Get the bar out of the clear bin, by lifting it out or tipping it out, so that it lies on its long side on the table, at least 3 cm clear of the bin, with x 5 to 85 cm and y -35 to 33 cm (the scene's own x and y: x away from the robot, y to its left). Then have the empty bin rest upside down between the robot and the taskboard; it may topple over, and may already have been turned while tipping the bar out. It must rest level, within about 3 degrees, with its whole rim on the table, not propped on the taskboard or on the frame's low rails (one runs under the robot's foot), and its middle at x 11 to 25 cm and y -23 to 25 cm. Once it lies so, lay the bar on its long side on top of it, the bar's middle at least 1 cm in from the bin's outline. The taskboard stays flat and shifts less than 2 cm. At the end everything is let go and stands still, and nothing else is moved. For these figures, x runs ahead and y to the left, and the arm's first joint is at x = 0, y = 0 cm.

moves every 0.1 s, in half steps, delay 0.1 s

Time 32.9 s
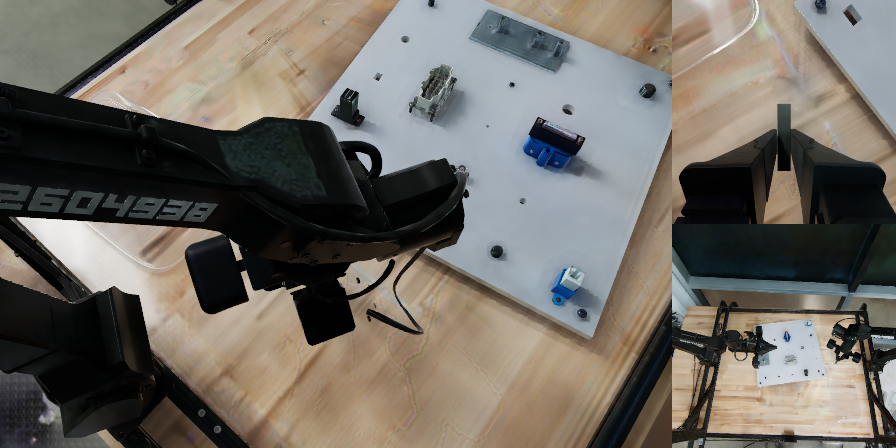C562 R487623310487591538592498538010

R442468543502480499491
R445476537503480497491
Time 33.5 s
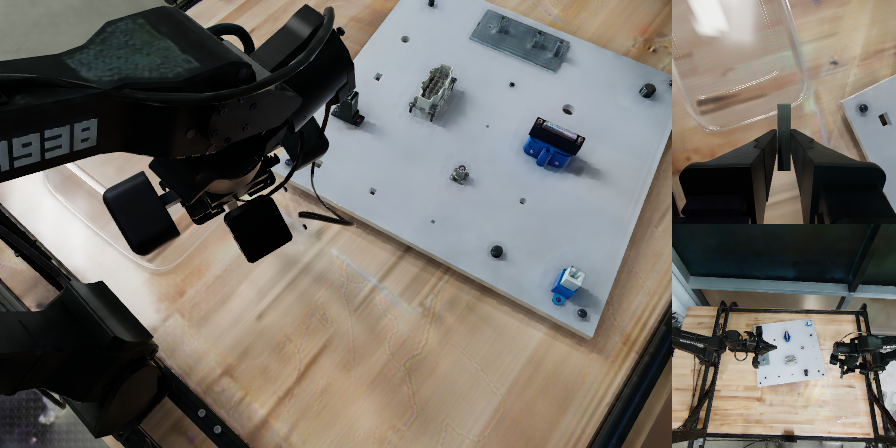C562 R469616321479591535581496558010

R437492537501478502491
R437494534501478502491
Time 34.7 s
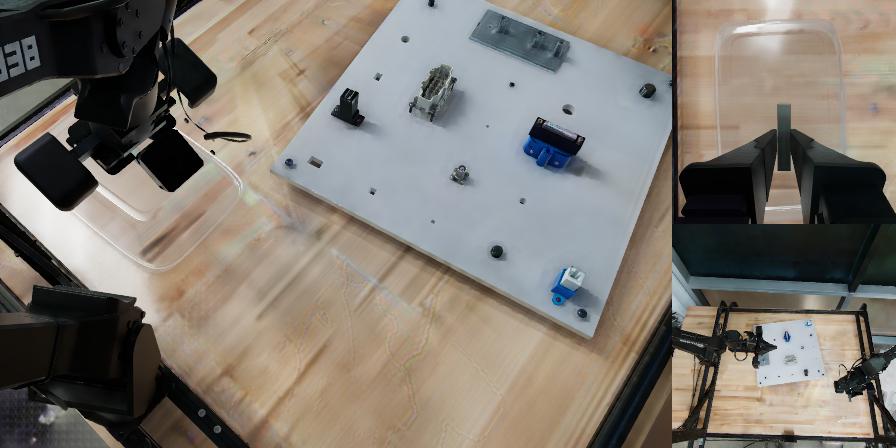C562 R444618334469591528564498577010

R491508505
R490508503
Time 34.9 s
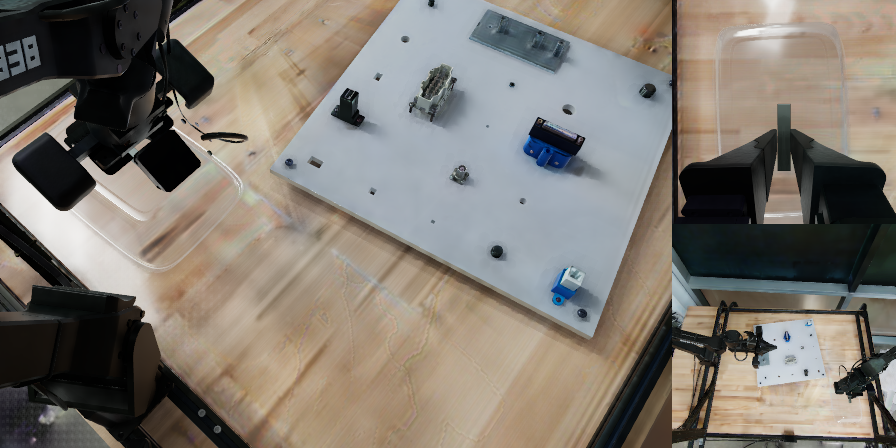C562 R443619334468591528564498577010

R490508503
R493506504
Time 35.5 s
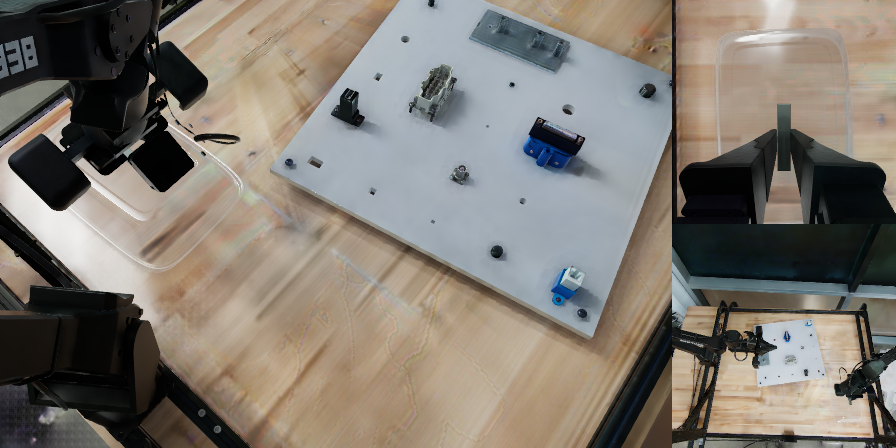C562 R441620335468591528564498577010

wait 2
R500500500498500501531
R500500500498500501531
R500498500500500500525
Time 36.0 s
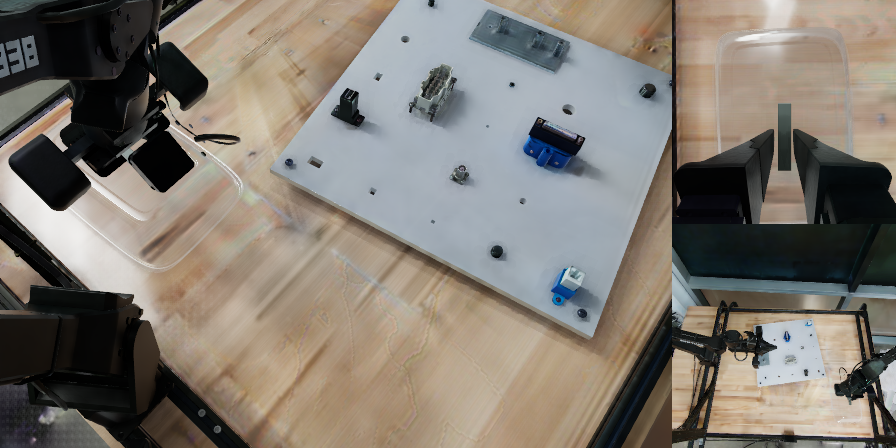C562 R441620335468591528564499577024

R500500500500500500506
hold
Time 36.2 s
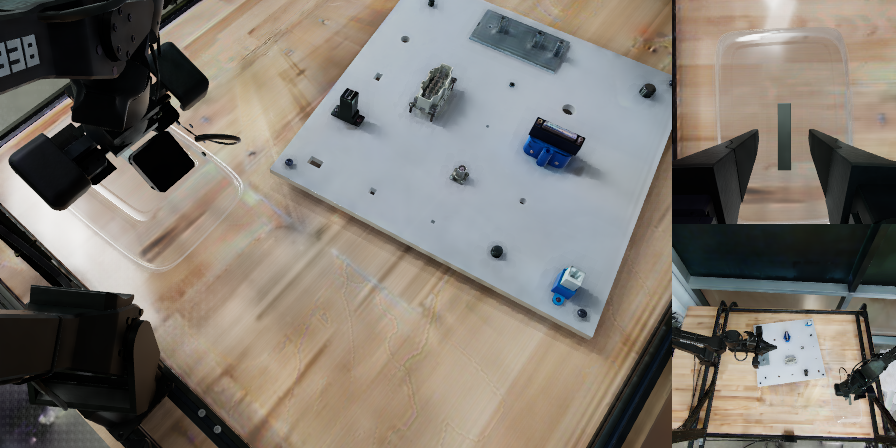C562 R441620335468591528564499577039

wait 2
R506458495506504501500
R511416488510506500500
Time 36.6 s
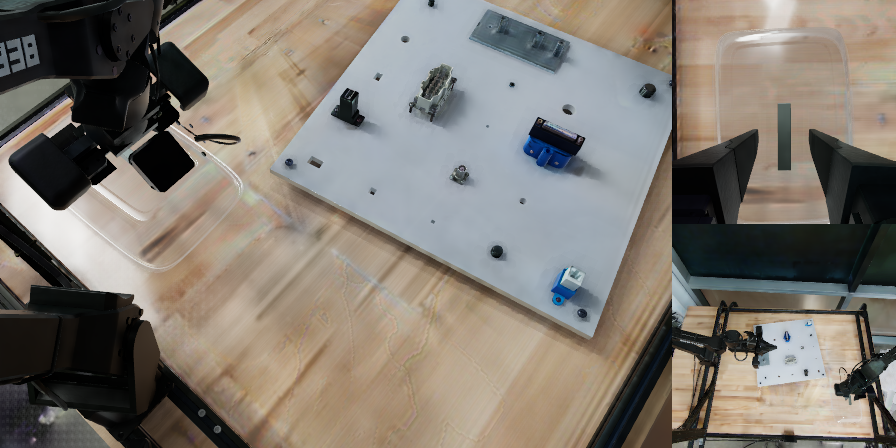C562 R442619335468590529564498577039

R526398476519514498500
R537400467526520497500
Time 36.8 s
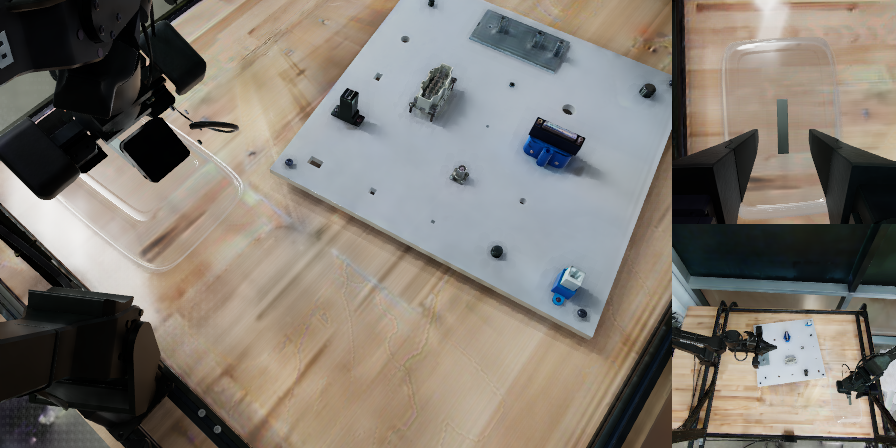C562 R443610334469589533566495575039

R526442481519514498500
R509480492506504498500
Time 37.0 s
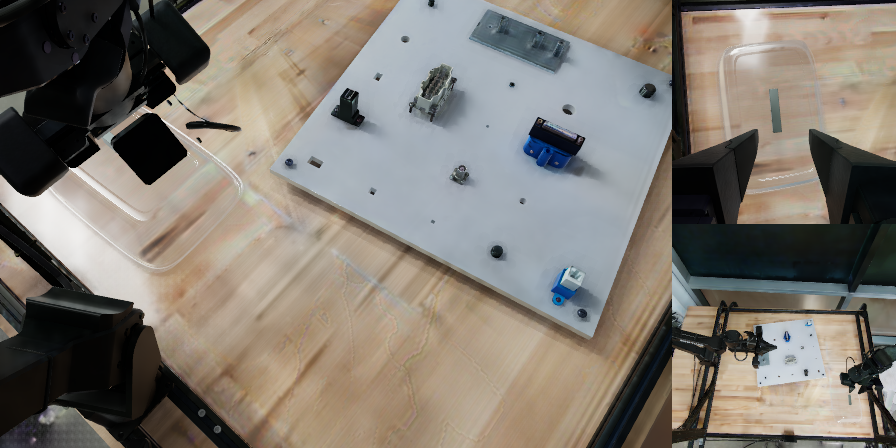C562 R447601331473586543571488569039

R500500500
hold
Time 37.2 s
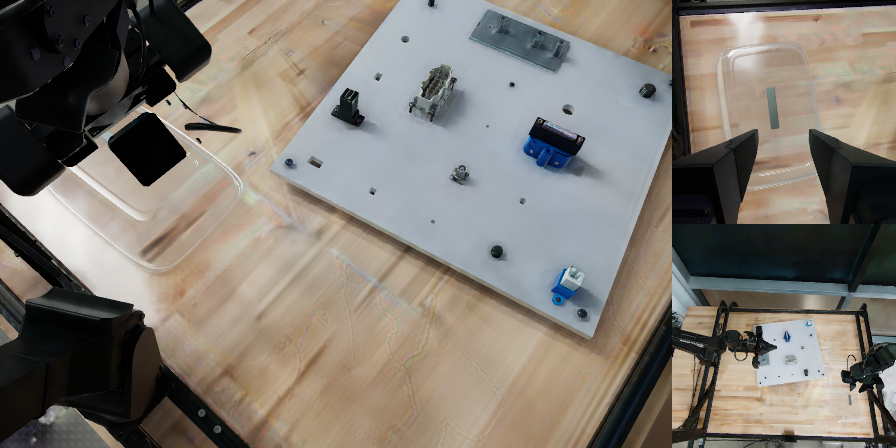C562 R447600331474586544572487568039

hold
hold
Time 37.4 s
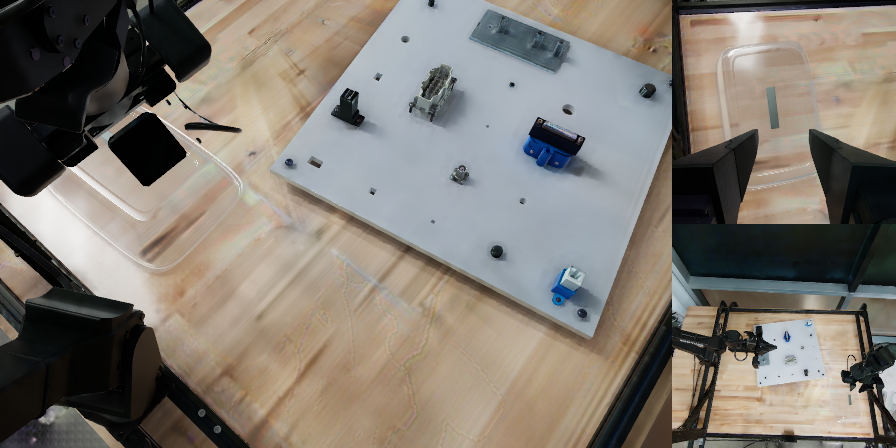C562 R447600331474586544572487568039

hold
hold
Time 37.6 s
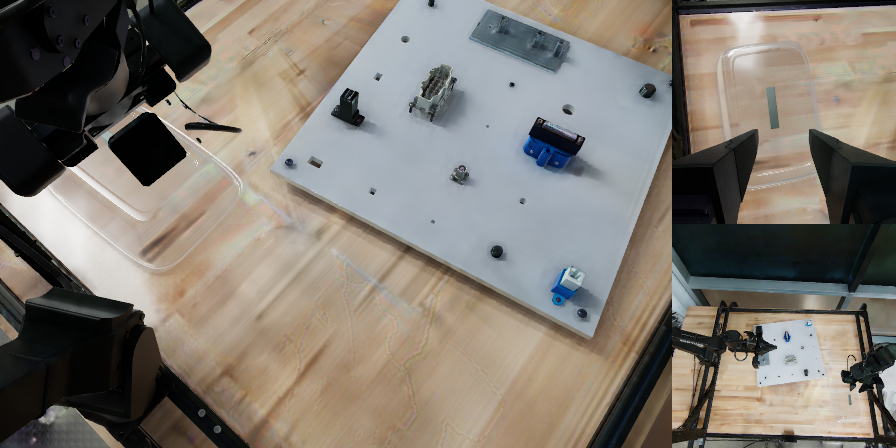C562 R447600331474586544572487568039

hold
hold
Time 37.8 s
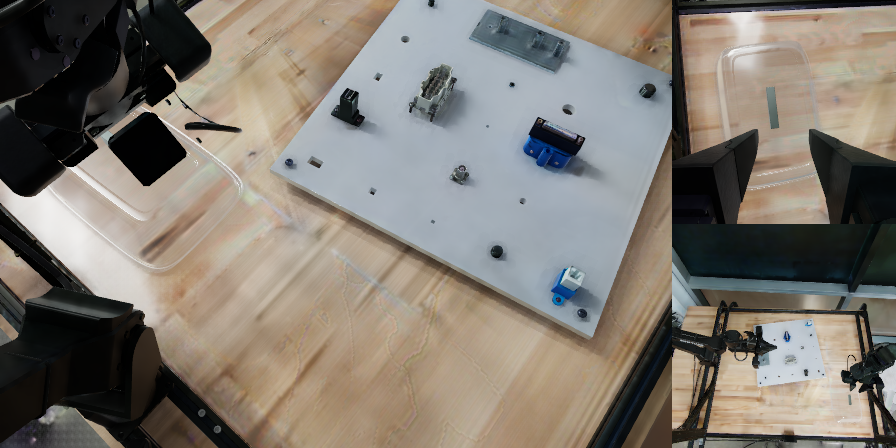C562 R447600331474586544572487568039

hold
hold
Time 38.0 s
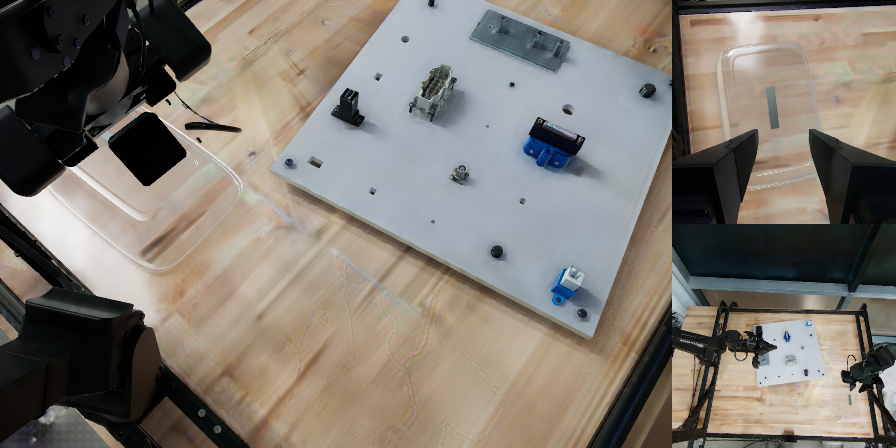C562 R447600331474586544572487568039

hold
hold
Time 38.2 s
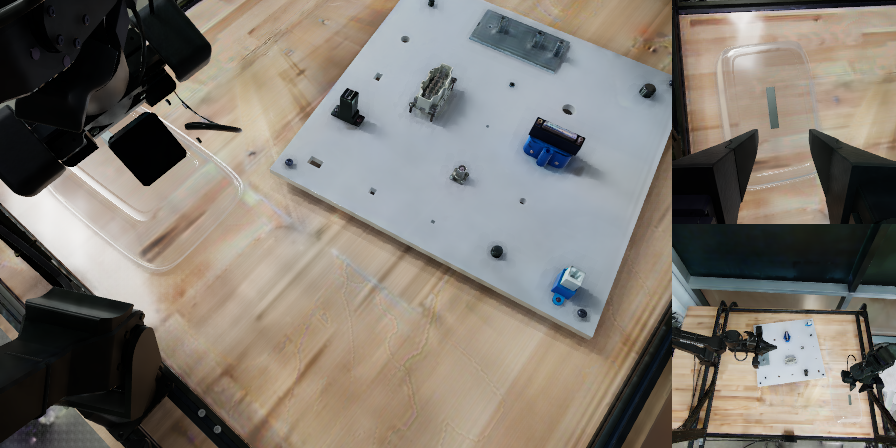C562 R447600331474586544572487569039

hold
hold
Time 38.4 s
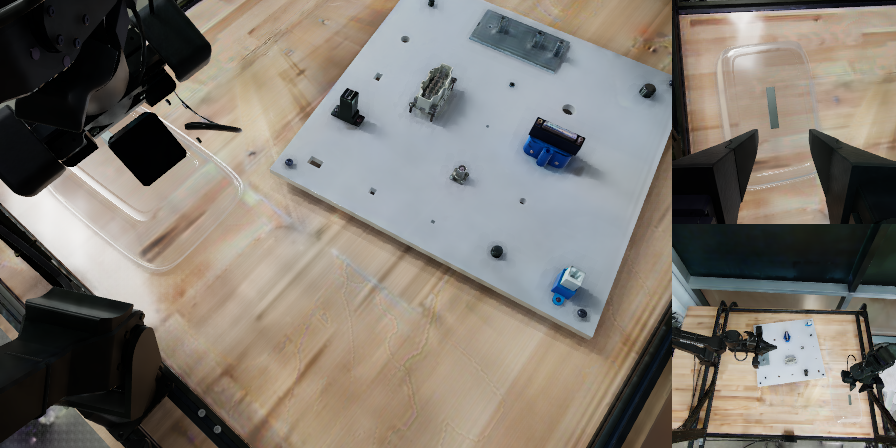C562 R447600331474586544572487569039

done
